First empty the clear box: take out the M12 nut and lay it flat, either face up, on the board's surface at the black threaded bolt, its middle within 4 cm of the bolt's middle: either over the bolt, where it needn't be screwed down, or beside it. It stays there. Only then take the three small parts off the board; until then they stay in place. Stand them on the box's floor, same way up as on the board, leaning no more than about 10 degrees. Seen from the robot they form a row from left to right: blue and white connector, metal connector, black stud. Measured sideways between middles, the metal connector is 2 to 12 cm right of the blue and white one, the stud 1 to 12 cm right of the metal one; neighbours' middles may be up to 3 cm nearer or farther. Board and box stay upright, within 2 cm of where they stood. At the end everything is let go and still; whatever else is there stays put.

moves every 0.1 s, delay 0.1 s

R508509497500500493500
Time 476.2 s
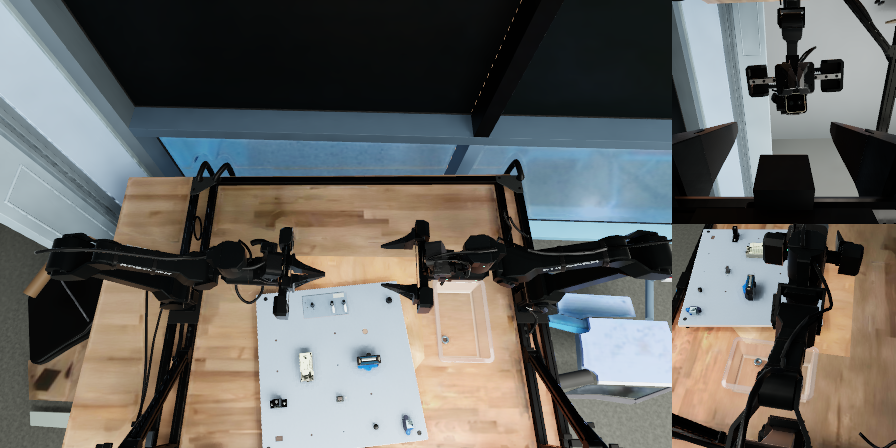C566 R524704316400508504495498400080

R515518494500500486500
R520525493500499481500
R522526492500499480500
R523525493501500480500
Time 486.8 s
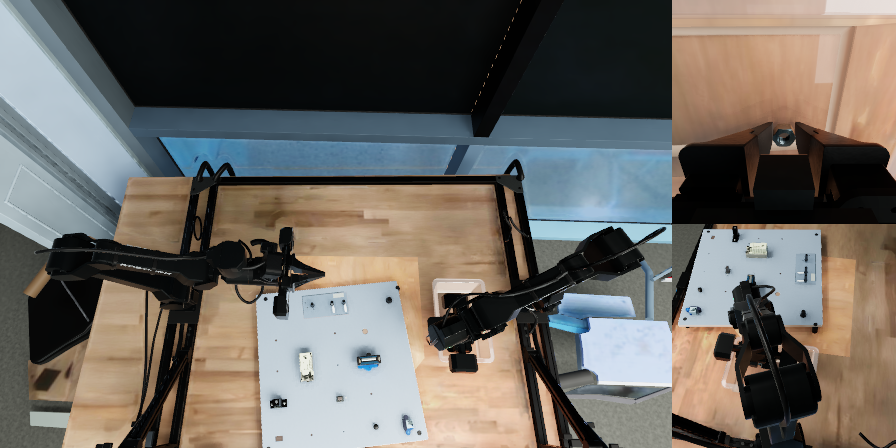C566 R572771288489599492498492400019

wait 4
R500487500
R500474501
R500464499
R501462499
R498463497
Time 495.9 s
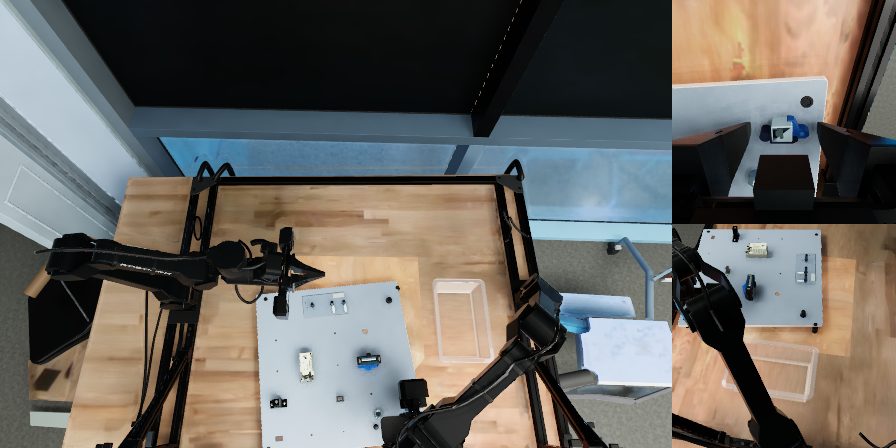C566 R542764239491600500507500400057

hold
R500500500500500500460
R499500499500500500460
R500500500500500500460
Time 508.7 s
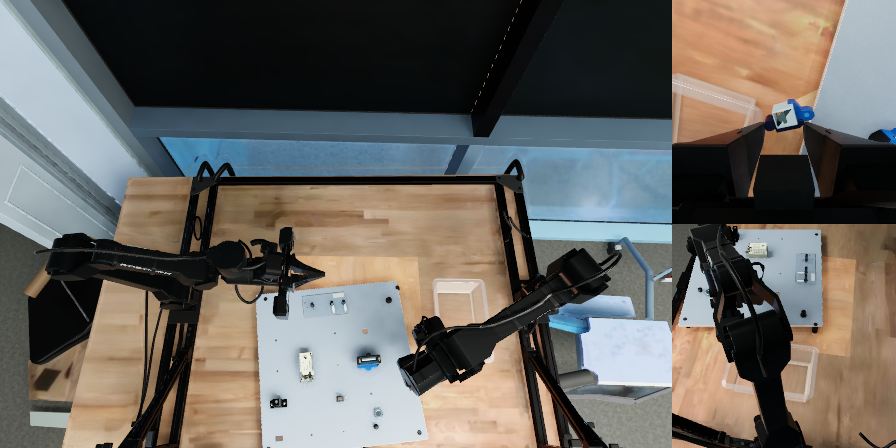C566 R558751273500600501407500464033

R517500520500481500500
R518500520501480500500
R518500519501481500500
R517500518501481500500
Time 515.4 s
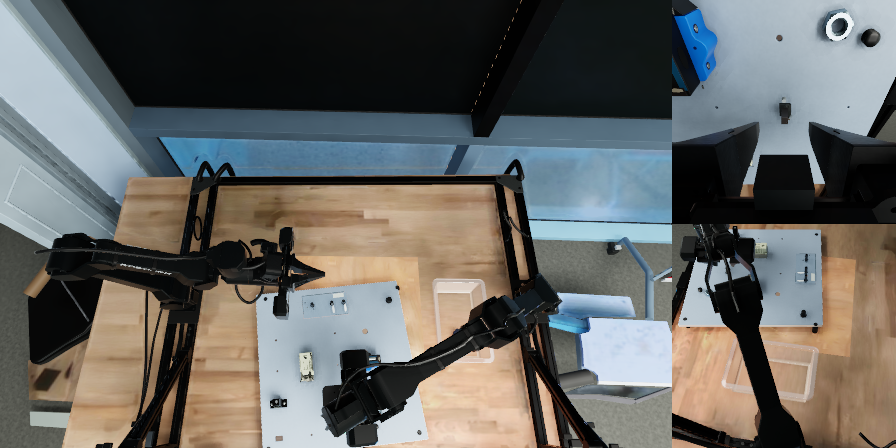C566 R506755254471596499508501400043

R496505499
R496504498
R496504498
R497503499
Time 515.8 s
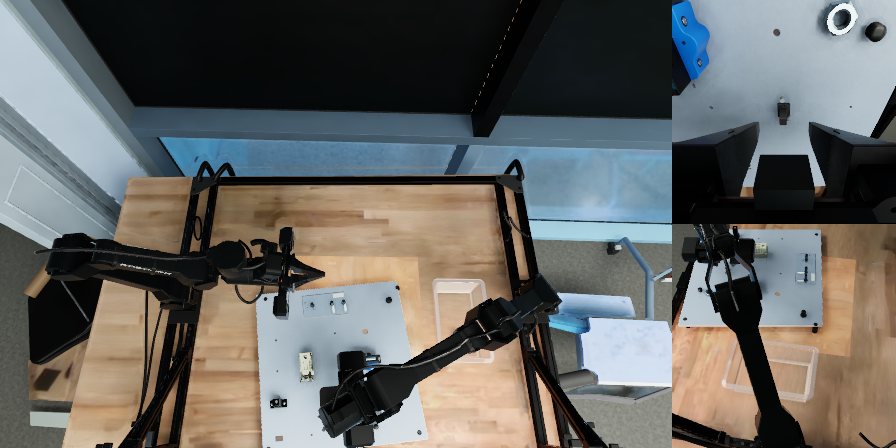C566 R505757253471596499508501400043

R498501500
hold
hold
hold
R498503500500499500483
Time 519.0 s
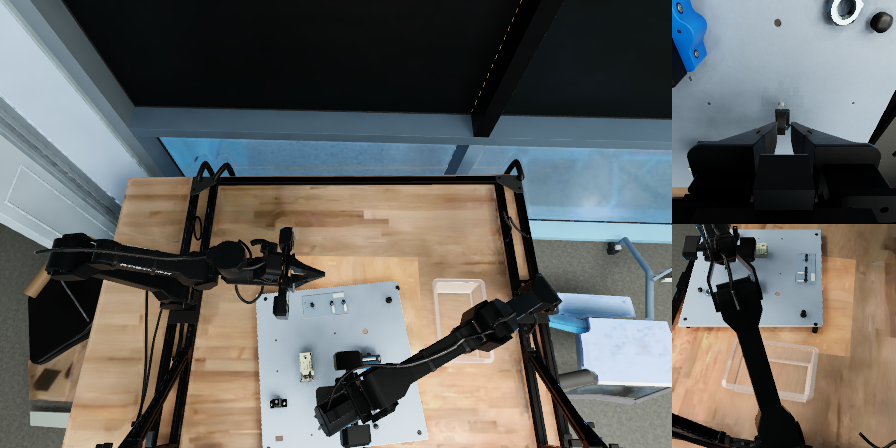C566 R503756254471596498509500400011

R526493518500501500490
R529501520
R529501520500501500490
R529501520500501500490
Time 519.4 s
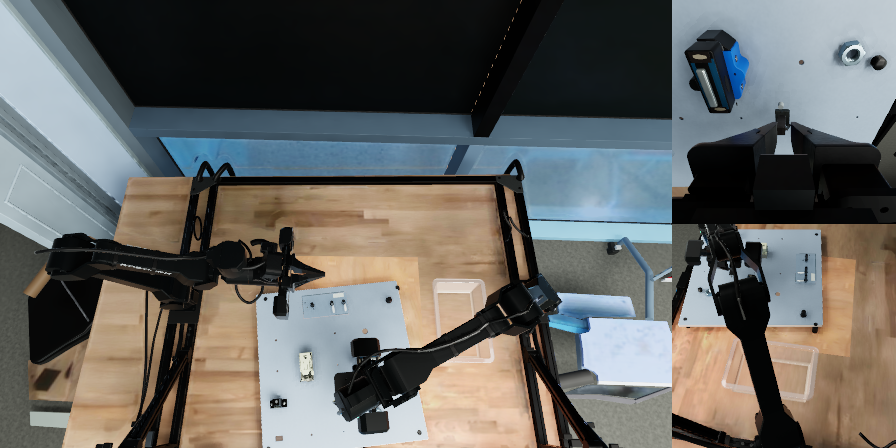C566 R514752261471596498508500400011

R529501520
R529500520500502500490
R529501520
R529502521
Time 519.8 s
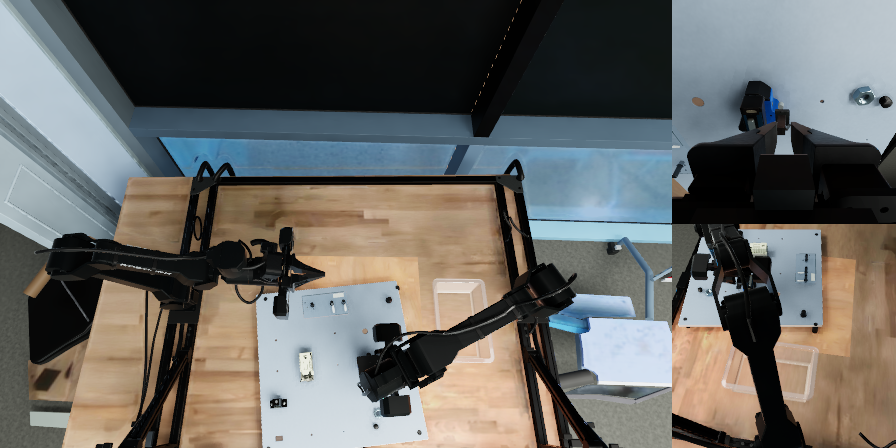C566 R526752268471596499506500400011

R529501521500501500490
R529501521
R529501521500501499490
R529500520
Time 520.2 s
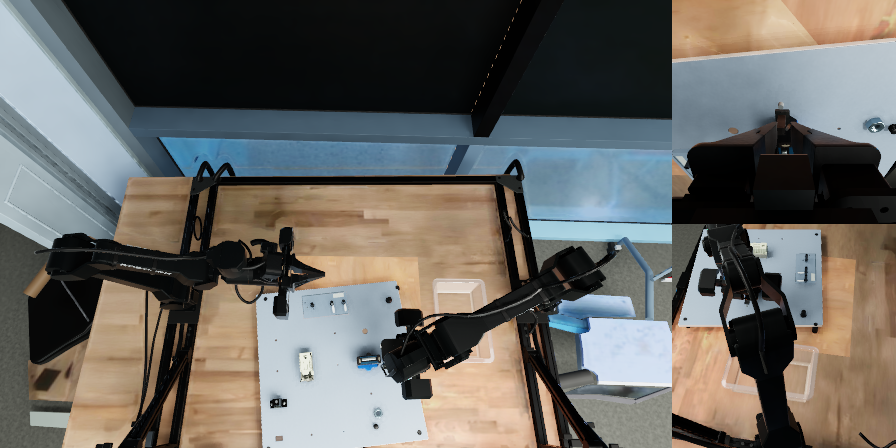C566 R538751276471596499504500400011

R529501520500502500490
R529501520
R529501521
R529501521500501500490
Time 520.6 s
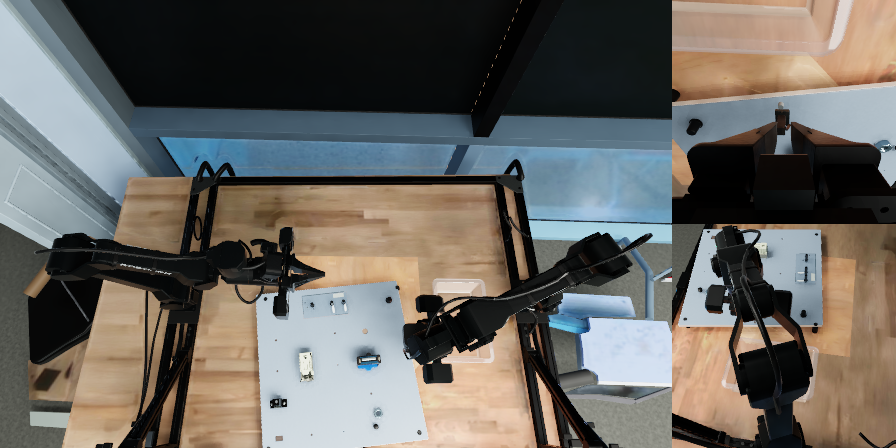C566 R550751284471596500502500400011

R529501521
R529500521500501500490
R529500520500501500490
R518500512
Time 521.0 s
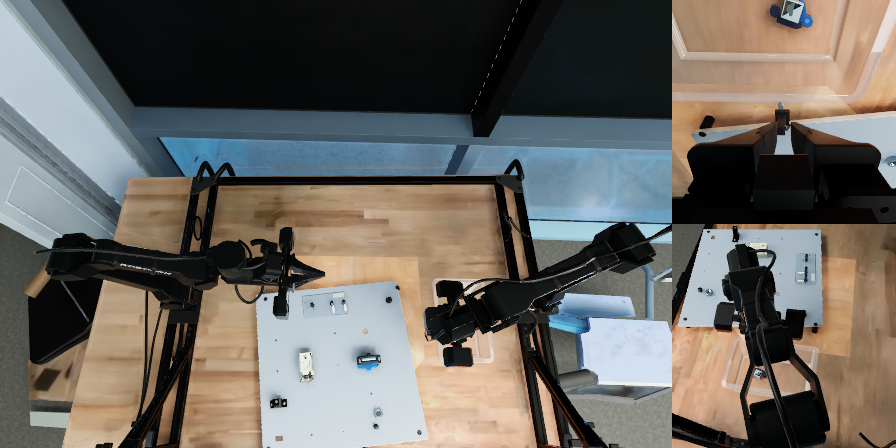C566 R562751292470596500500500400011

R515500510500501500490
R515499511
R517501512
R511500507
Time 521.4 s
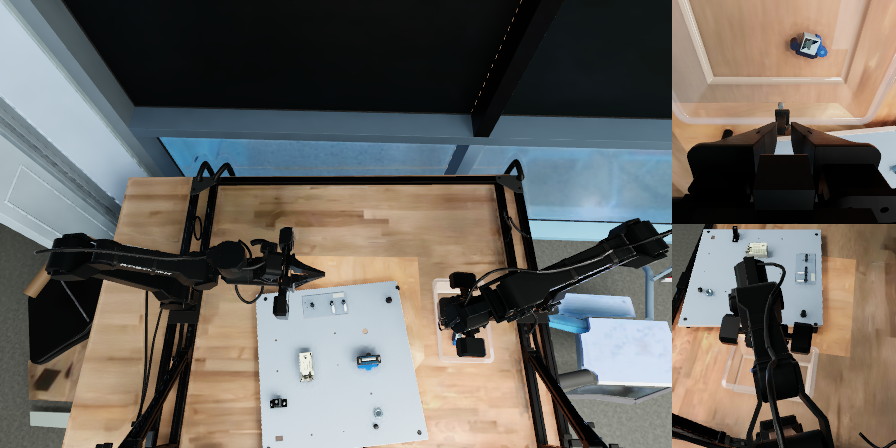C566 R569751297471596501498500400011

R509500506
R509500506
R508501506500501499490
R506500504
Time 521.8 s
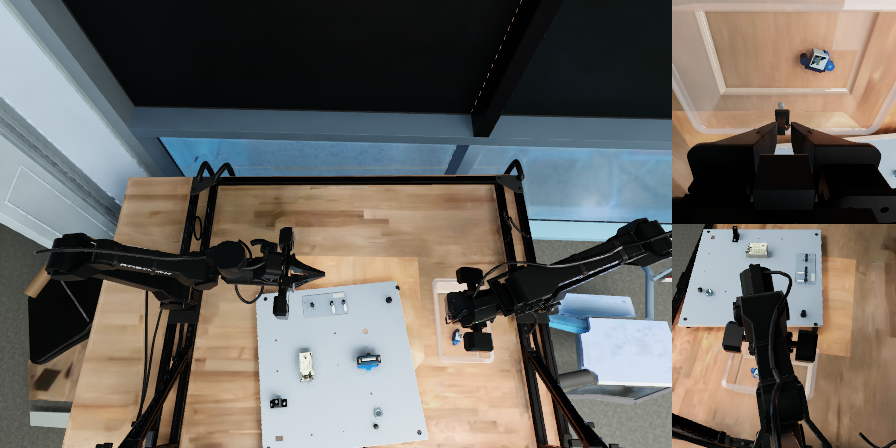C566 R573750300471596501498500400011

R505500504
R505500503
R506501503
R505500503
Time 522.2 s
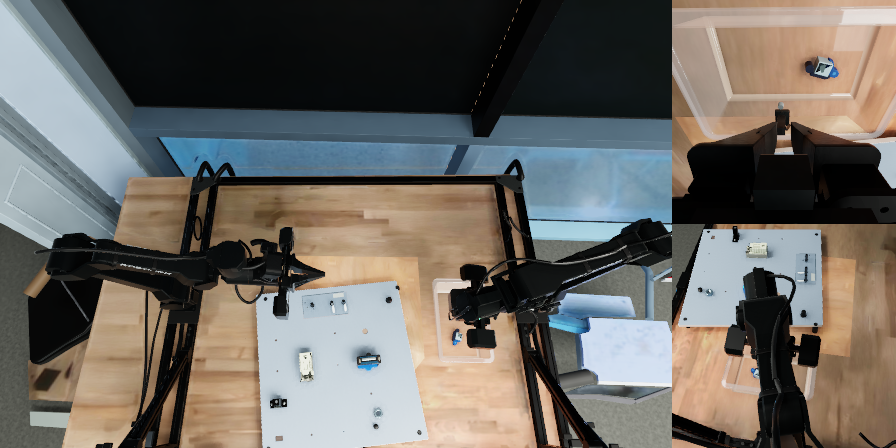C566 R575750301471596501497500400011

R504500502
R502500501
hold
hold
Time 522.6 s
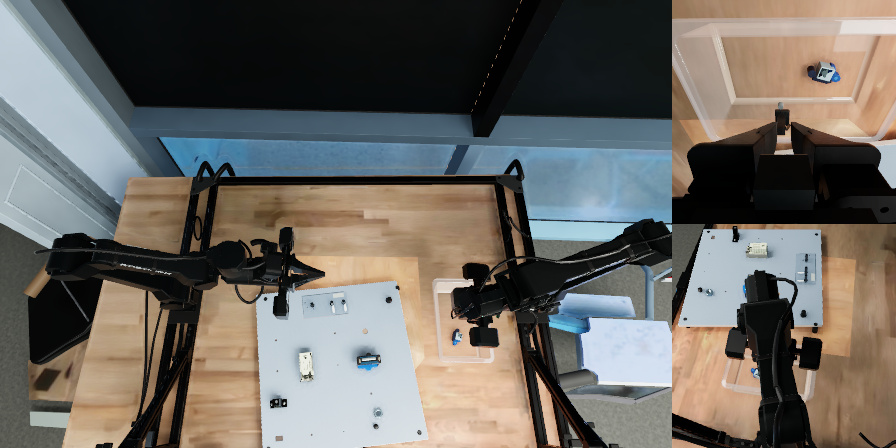C566 R576750302471596501497500400011

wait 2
R500510500
R499520500
R500527500
R500525500
R500520500
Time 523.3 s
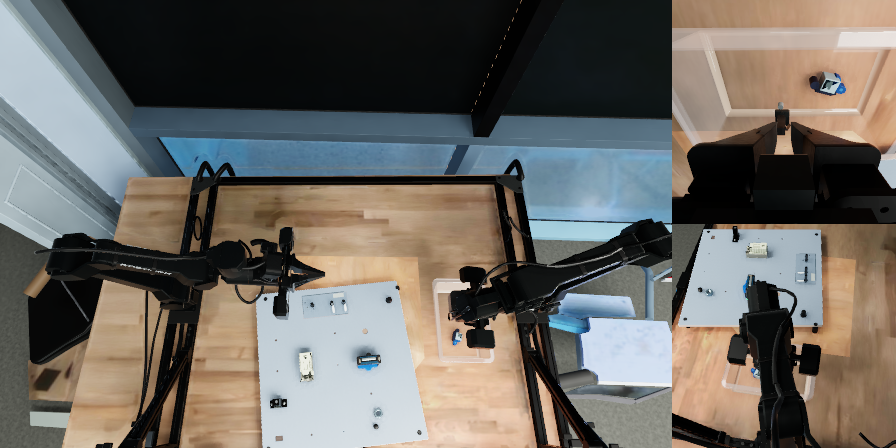C566 R576758302471596501498500400011

R500516500
R500513500
R501511500
R501509500
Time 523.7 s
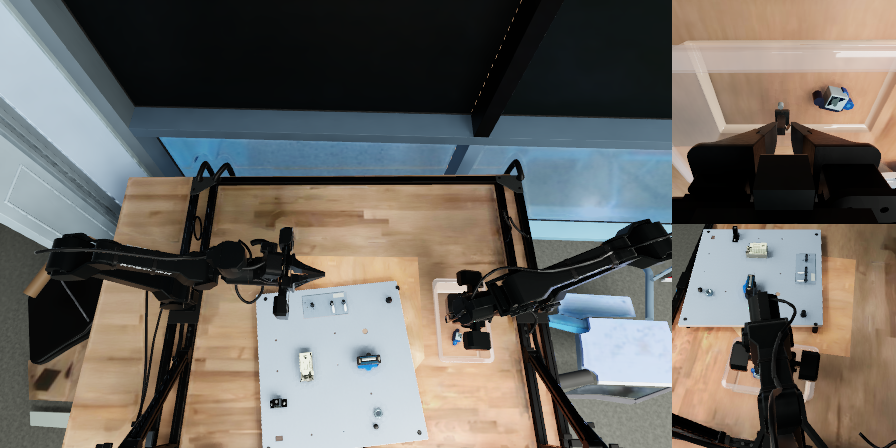C566 R576764302471596501498500400011

R500508499
R500507500
R500506500
R500507500
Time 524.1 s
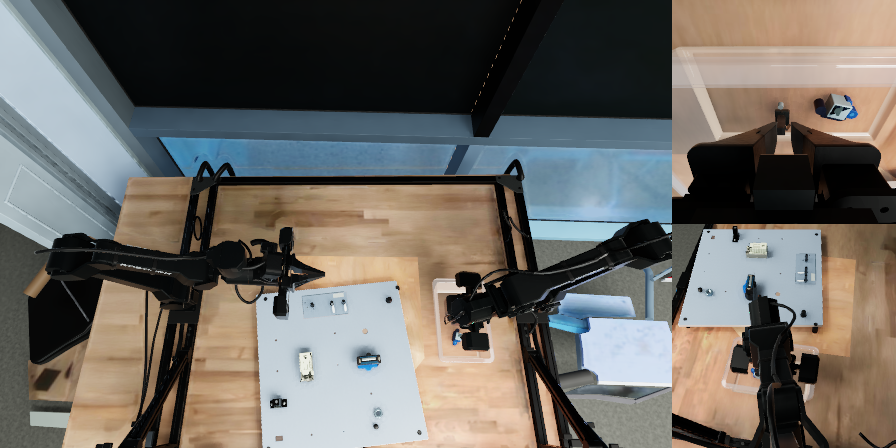C566 R576767302471596501498500400011

R500506500
R500504500
hold
hold
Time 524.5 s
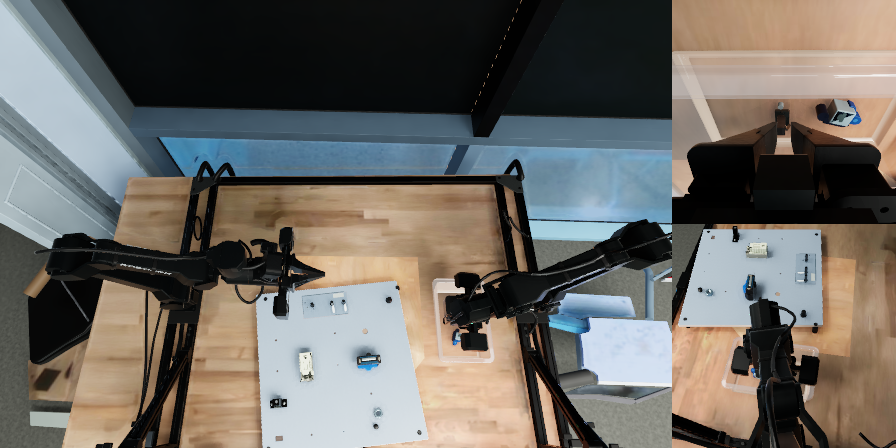C566 R576769302471596501498500400011

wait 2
R501500500500500500514
R501500500500500500510
R500500500500500500507
hold
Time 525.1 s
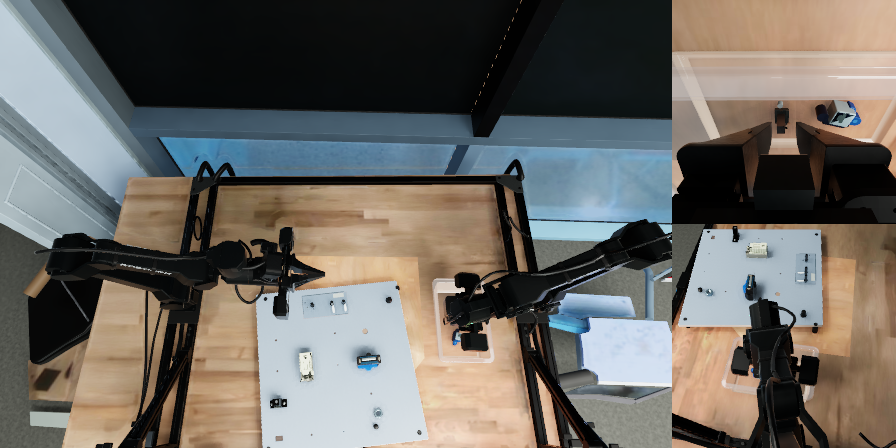C566 R576769302471596501498500400020

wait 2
R500486500
R500471500
R497463501
R494463502
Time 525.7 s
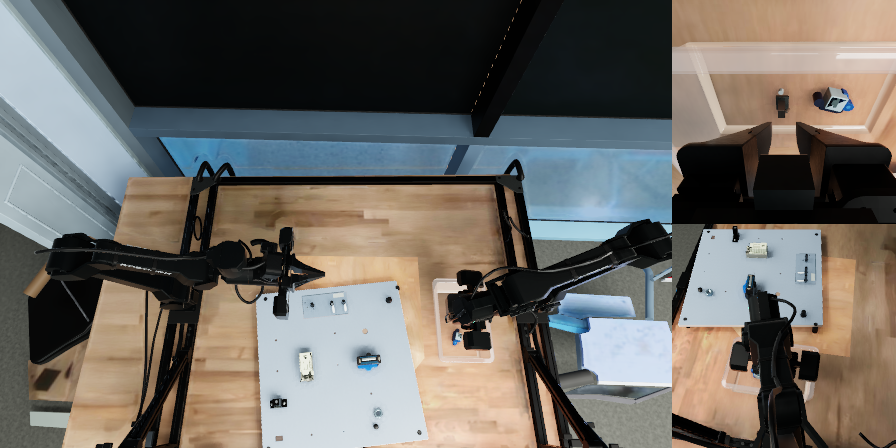C566 R576762302472596501498500400020

R485470503500502499500
R478478505500503497500
R471488507500504496500
R469495507500503495500
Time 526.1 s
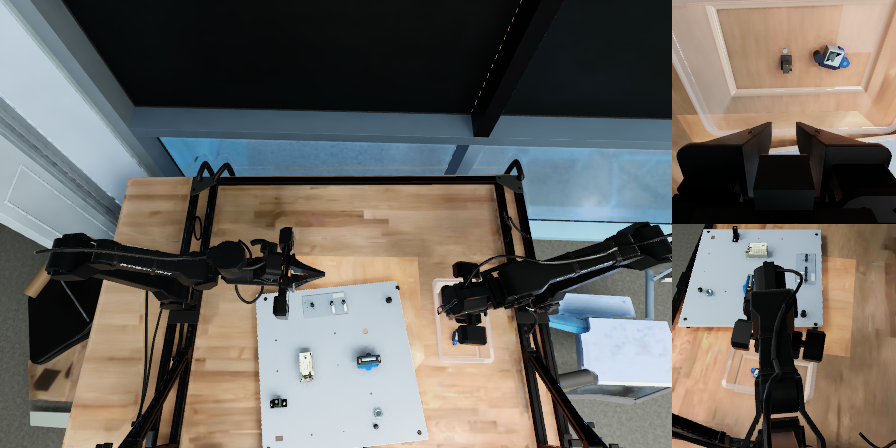C566 R569751304474597502494500400020

R468500507500504495500
R467500507499504496500
R468500507499504496500
R468499507500504496500
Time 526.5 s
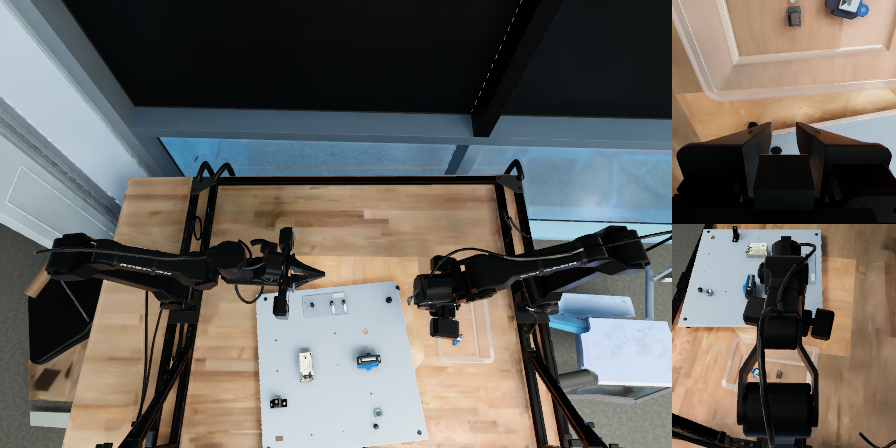C566 R557751307481598502489500401020

R468499507500504495500
R469500506500503495500
R481500504500502497500
R484501504500502497500
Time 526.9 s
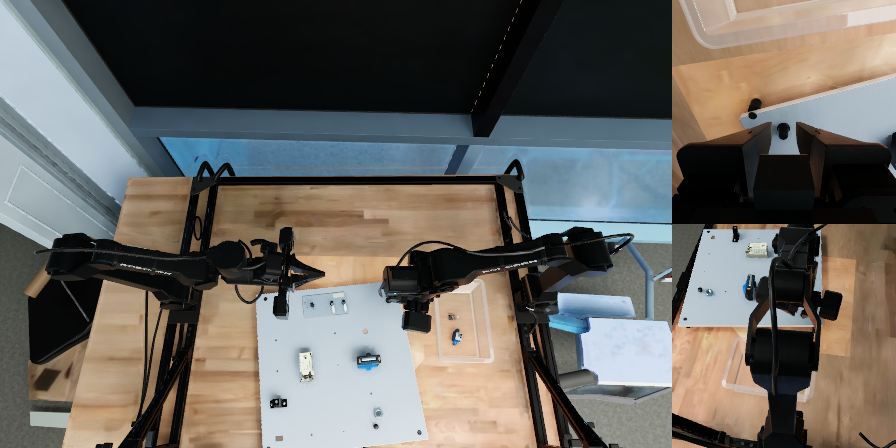C566 R545751310487599503484501401020

R482502504500503497500
R481501504499503497500
R488501502500502498500
R493504502
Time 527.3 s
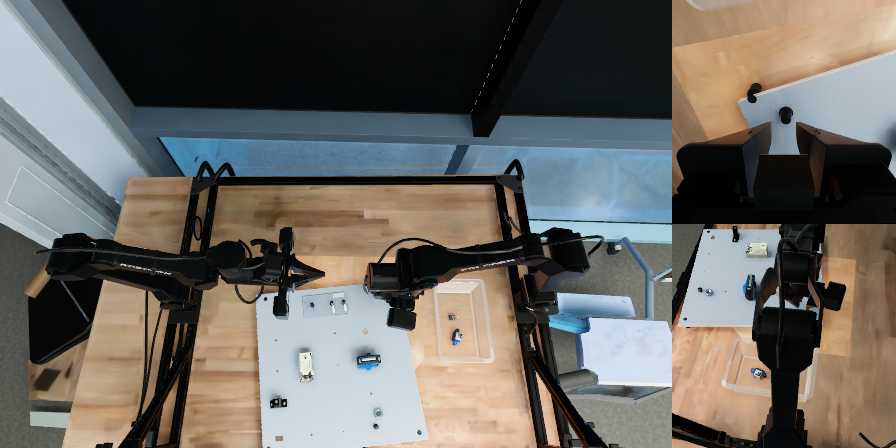C566 R538752312491600503481501402020

R495507501
R495507501
R496506501
R497506501
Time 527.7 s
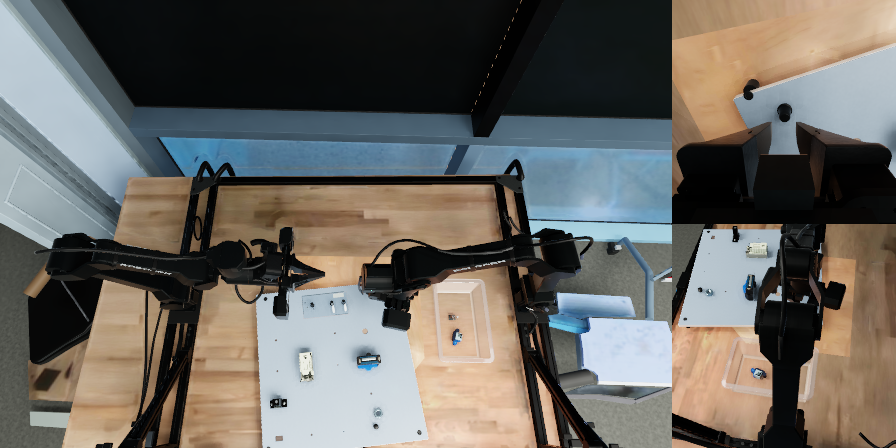C566 R536754312492600503480501402020

R497506501
R497506501
R497504501
R498502501
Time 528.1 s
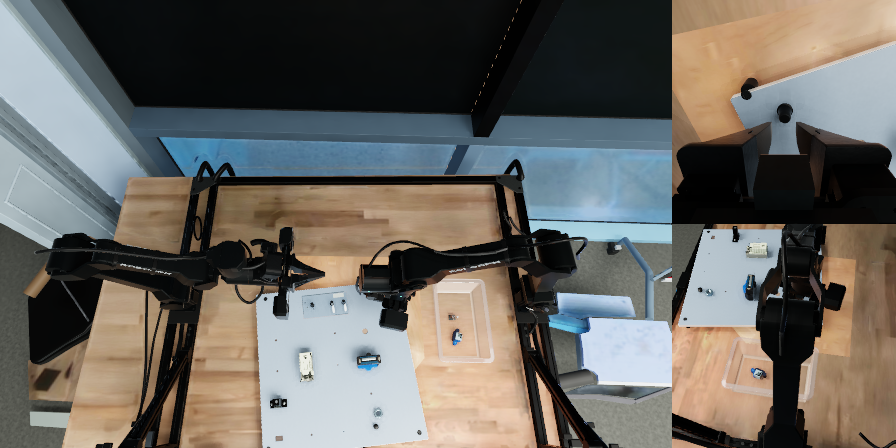C566 R535757312492600503480501402020

hold
hold
hold
R500502500500500500518
R500505500500500500518
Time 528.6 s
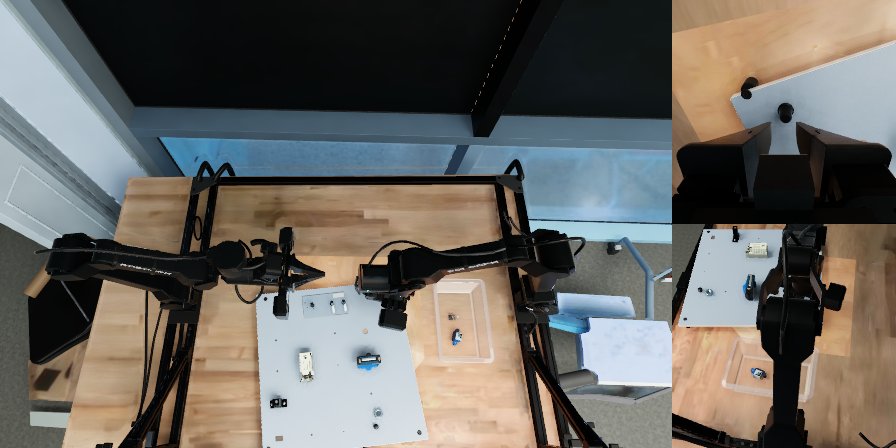C566 R535757312492600503480501402023

R500506499499500500511
R500506500
R500506500
R500506500
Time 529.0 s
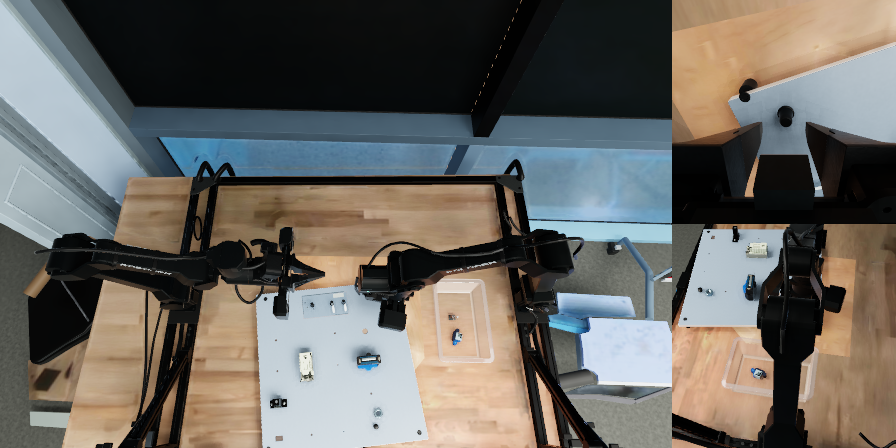C566 R535759313492600502480501402037

R500506499
R501506499
R500506500
R501505500
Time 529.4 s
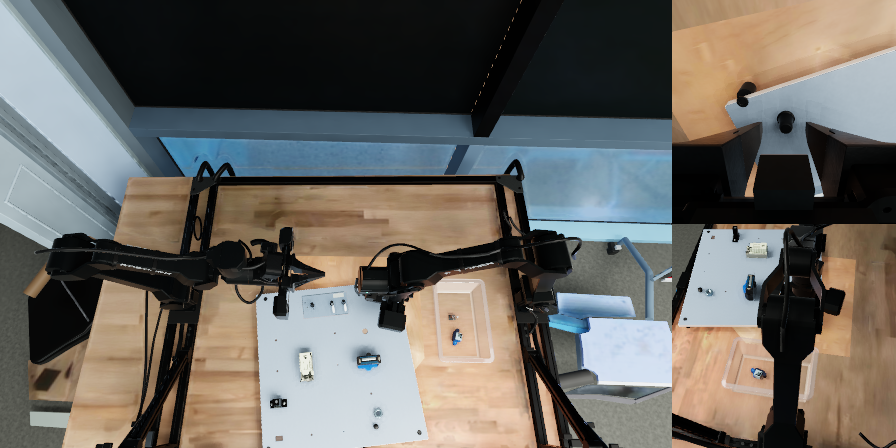C566 R535762313492600502480501402037

R501504500
R500502500
hold
hold
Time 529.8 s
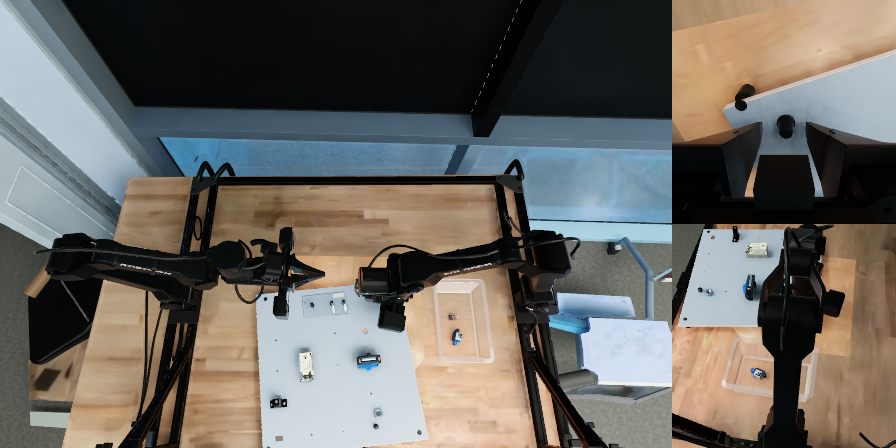C566 R535763313492600502480501402037

hold
hold
R500500500500500500463
R500500500500500499463
R500500500500500500475
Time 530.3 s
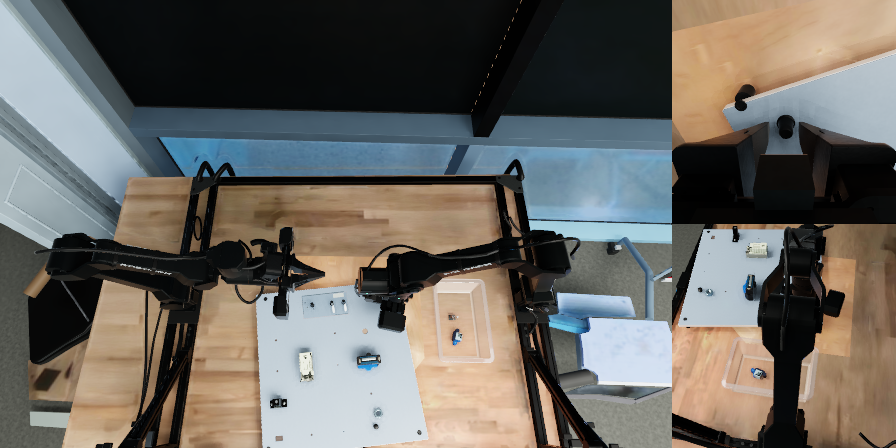C566 R535763312492600502480500402020

R500500500500500500486
R500501500500500500486
R500500500500500500486
hold
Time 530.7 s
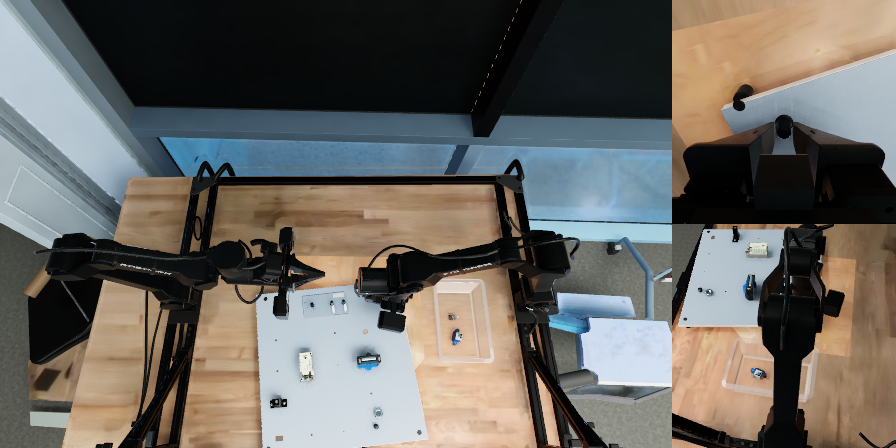C566 R535763312492600502480500402015

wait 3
R500493500
R500487500
R504479500
R511474500
R521481500501498500490
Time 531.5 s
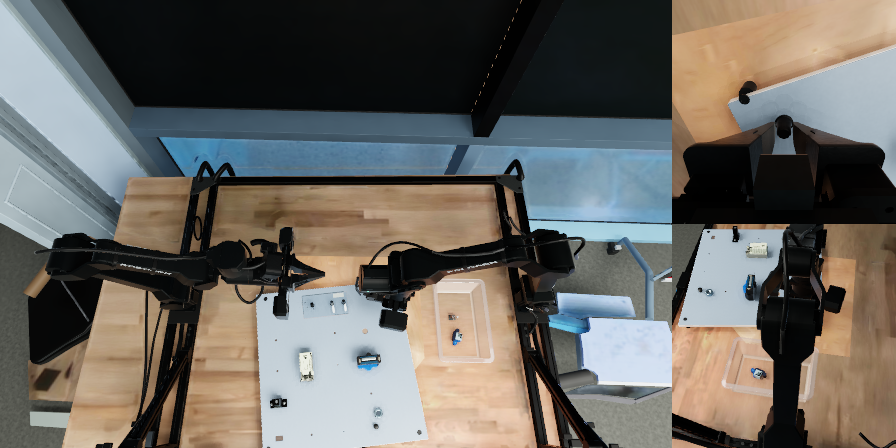C566 R536757312492600502480500402015

R530490500501496500490
R534497499500495500490
R534498499500495500490
R533498499500496500490
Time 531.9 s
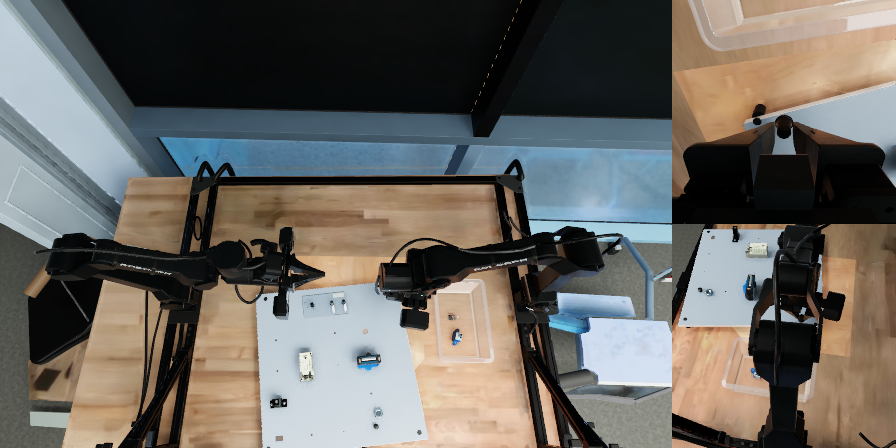C566 R548753312492600502485501401015

R534499499500496500490
R535499499500496500490
R534500499500496500490
R520499500
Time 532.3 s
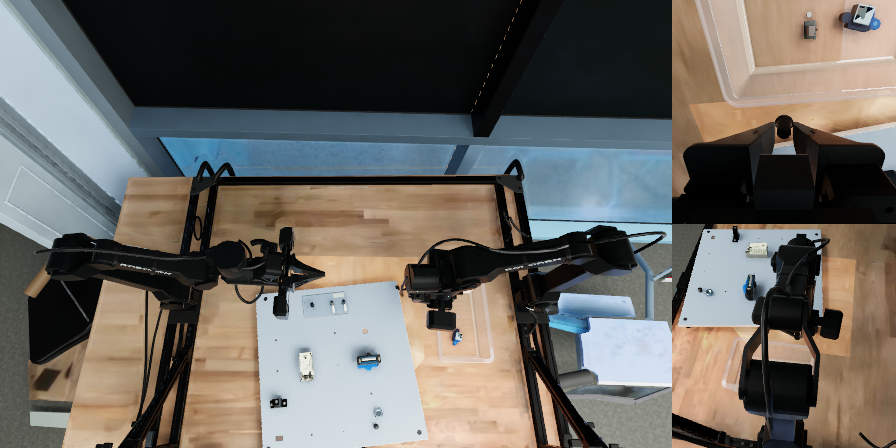C566 R561752311492600502490501400015

R517500499500498500490
R519499499500497500490
R520500499
R513499500
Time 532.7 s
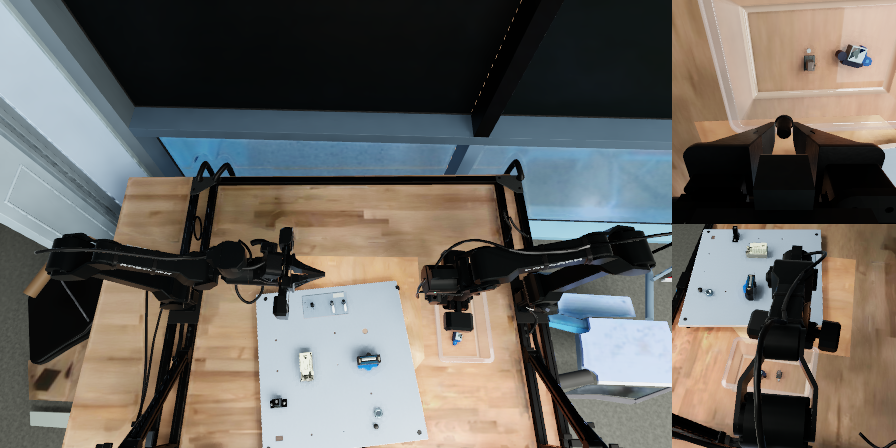C566 R569751310492600501494501400015

R510499500500499500490
R509499500
R509500500500498500490
R508500500
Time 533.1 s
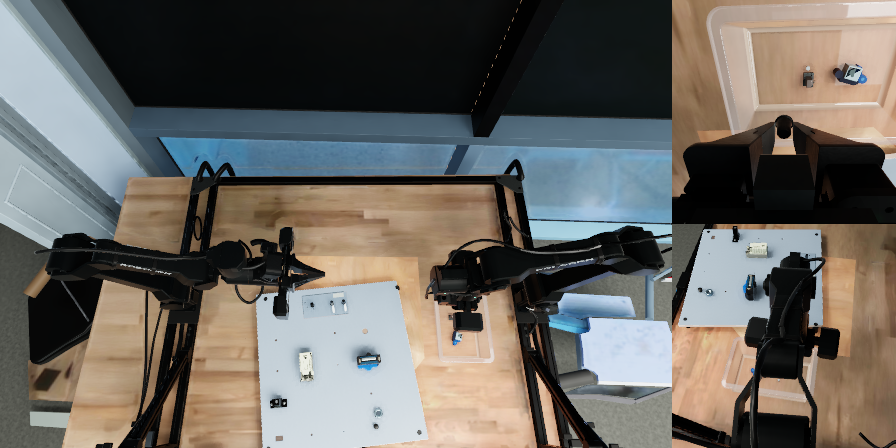C566 R574751310492600501495501400015

R507500500
R506500499
R506500499
R507499500500499500490
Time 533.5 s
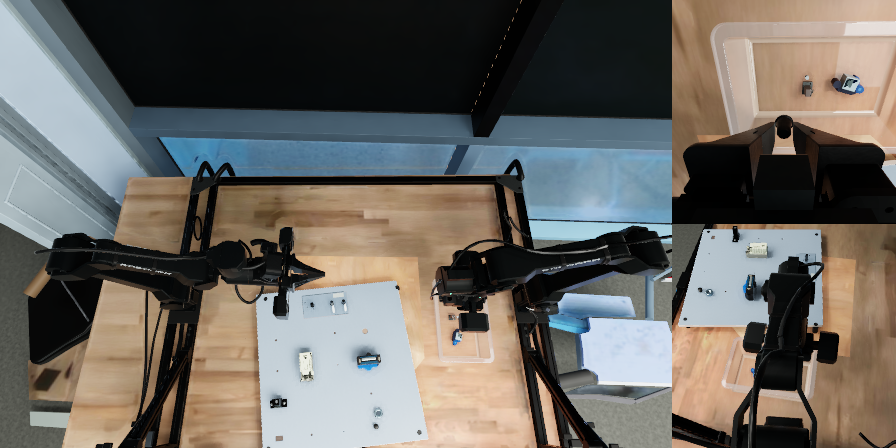C566 R576751310492600501497501400015

R505500500
R501500500
hold
hold
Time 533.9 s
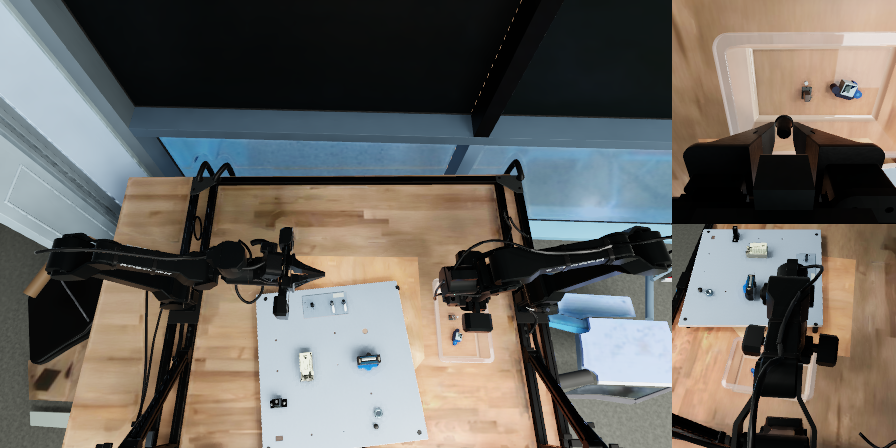C566 R578751310492600501497501400015

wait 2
R500511500
R500522500
R500528500
R500526500
R500520500
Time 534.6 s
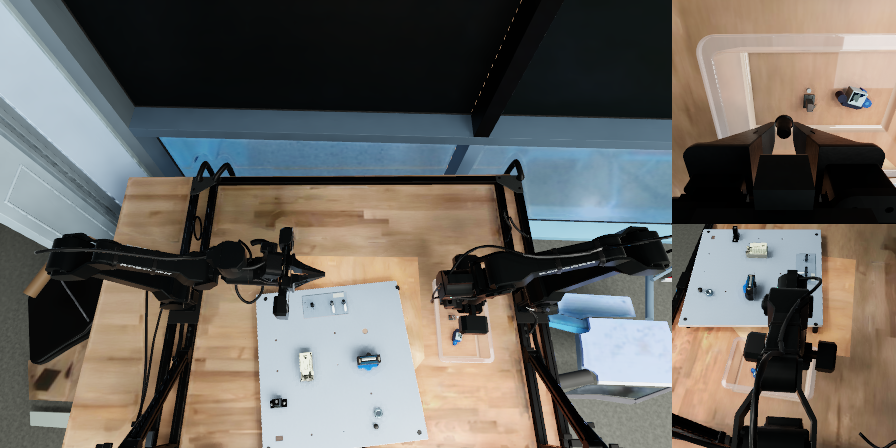C566 R578759310492600501498501400015

R500516500
R500514500
R501512500
R501510500
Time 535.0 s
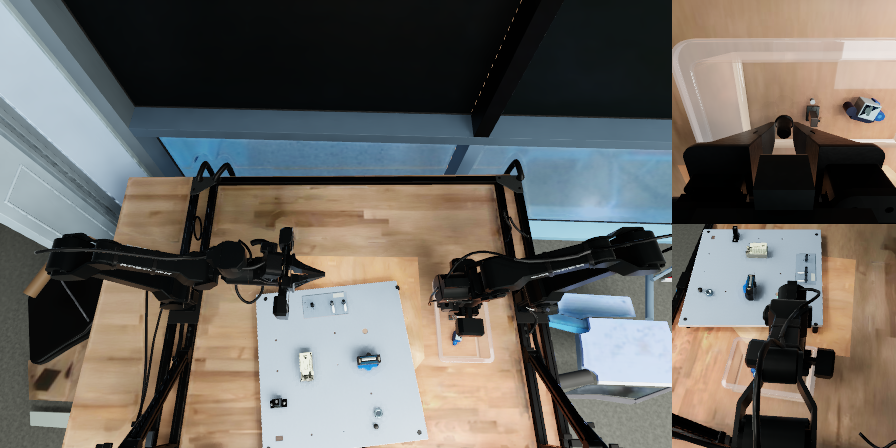C566 R578765310492600501498501400015

R500508500
R500504501
R501503500
R500505500
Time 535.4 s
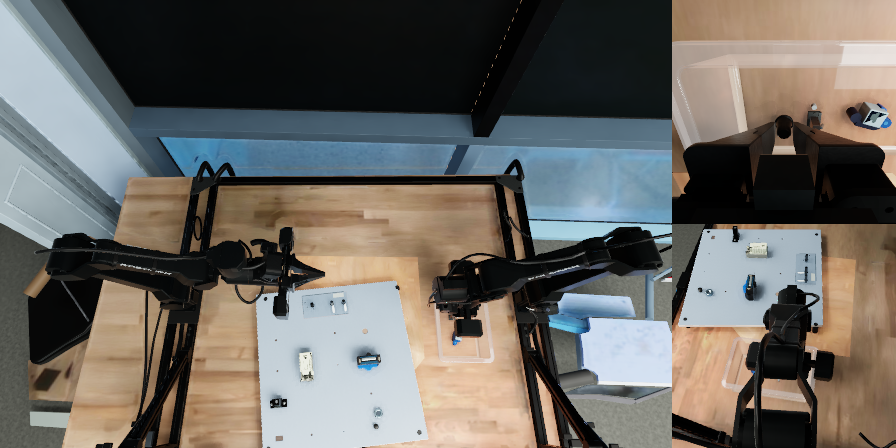C566 R578768309492600501498501400015

R500507500
R500507500
R501504500
hold
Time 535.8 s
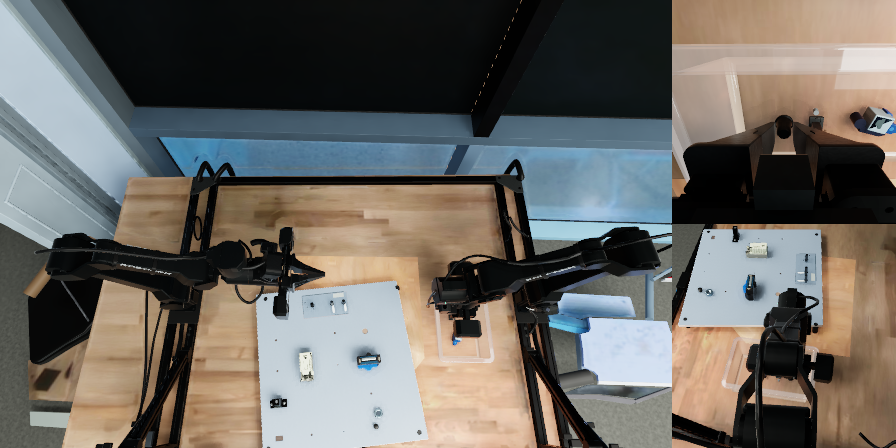C566 R578770310492600501498501400015

hold
hold
R500500500500500500514
R500500500500500501508
R500500500500500500506
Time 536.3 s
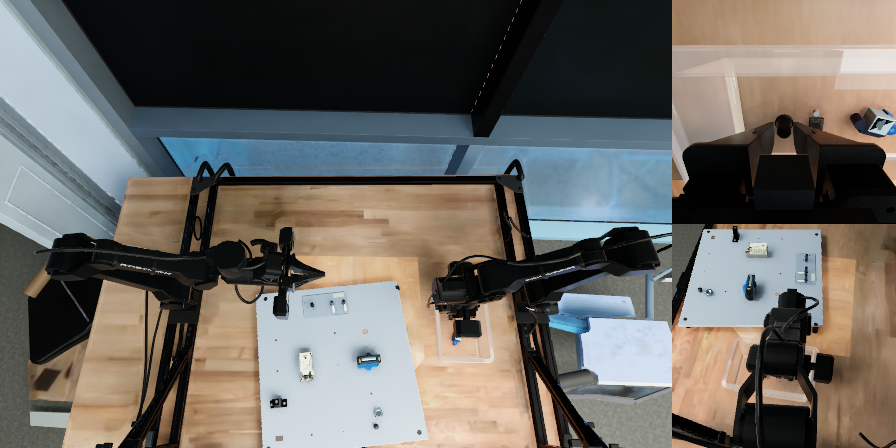C566 R578770309492600501498501400019

hold
hold
hold
R500485500
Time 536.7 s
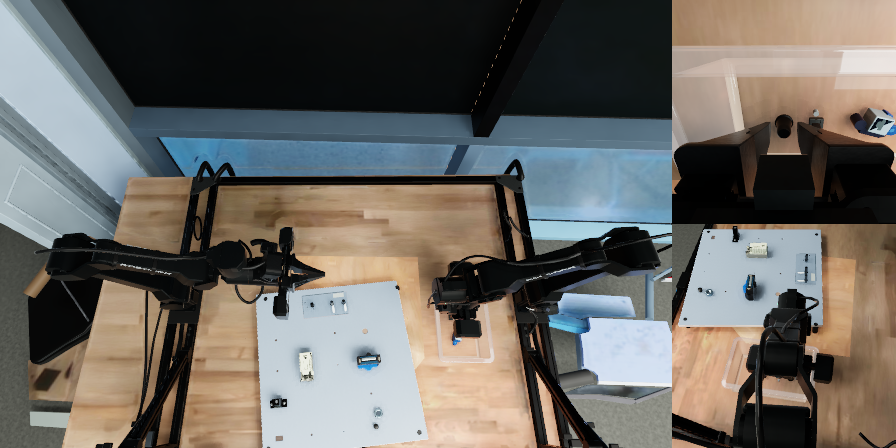C566 R578770309492600501498501400023

R500471500
R500461501
R501459501
R500459500
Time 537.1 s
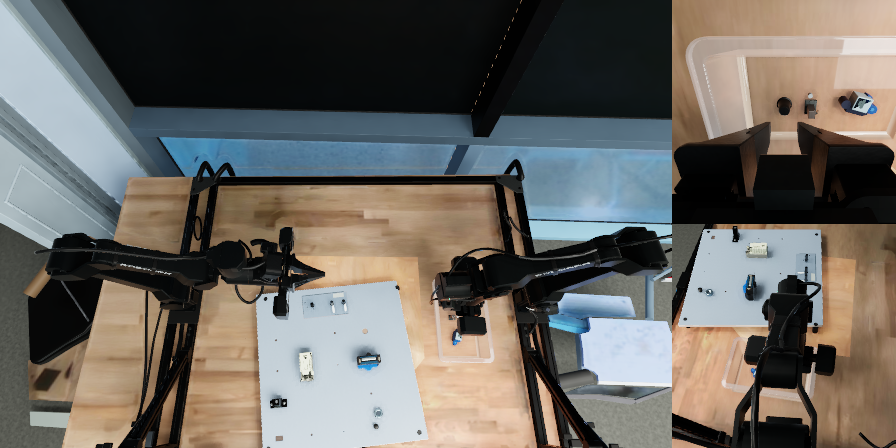C566 R578759310492600501498501400023

R501462500
R500478500
R501493500
hold
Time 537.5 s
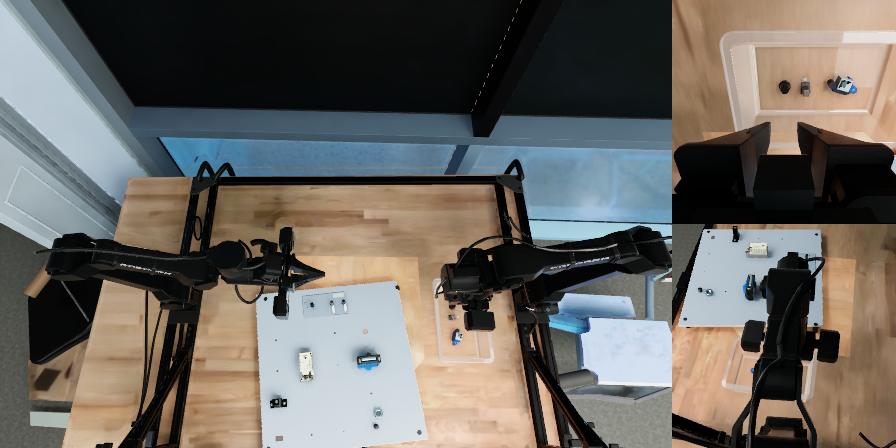C566 R578747310492600501498501400023

hold
hold
hold
hold
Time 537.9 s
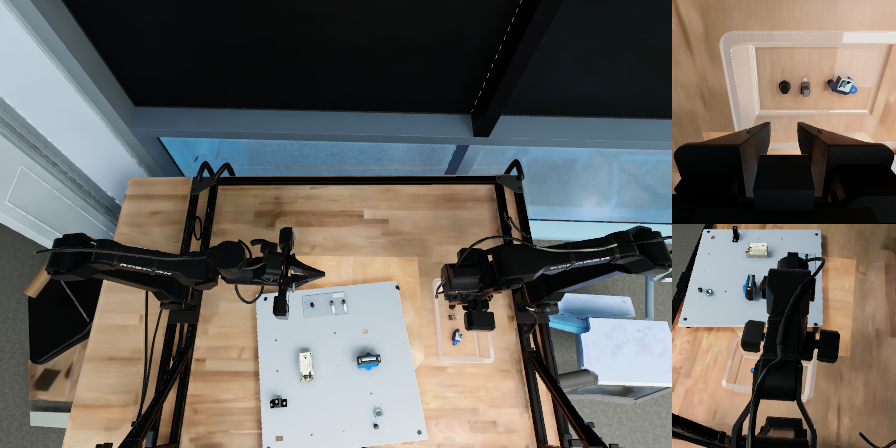C566 R578747310492600501498501400023

hold
hold
hold
hold
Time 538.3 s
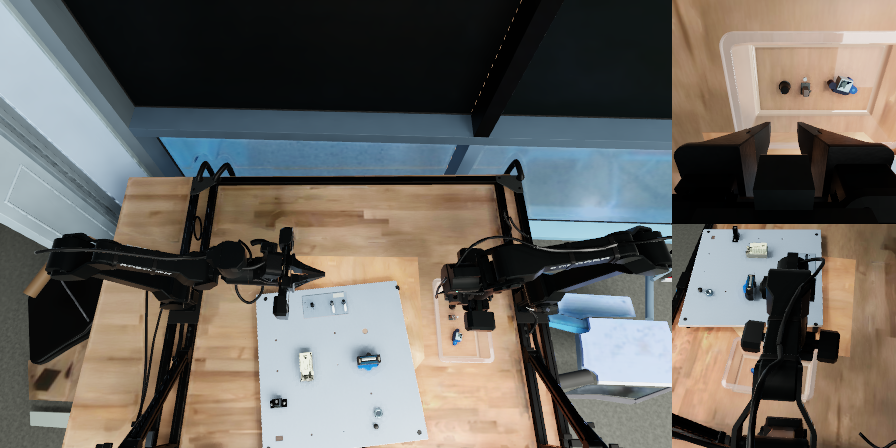C566 R578747310492600501498501400023

hold
hold
hold
hold
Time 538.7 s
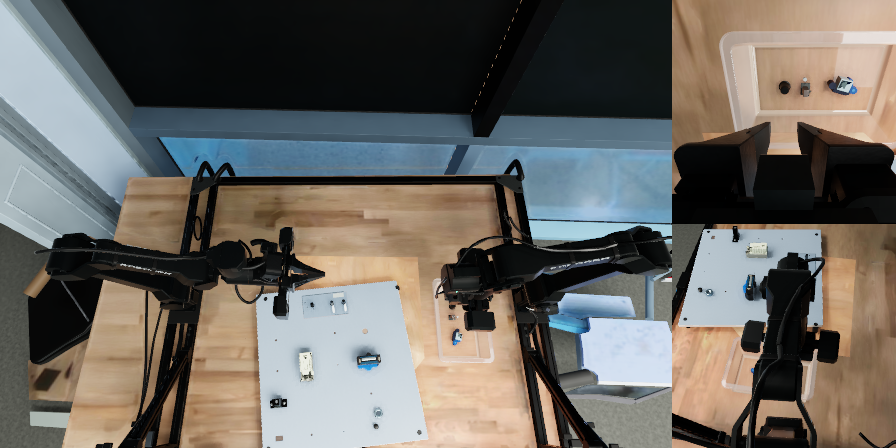C566 R578747310492600501498501400023

done
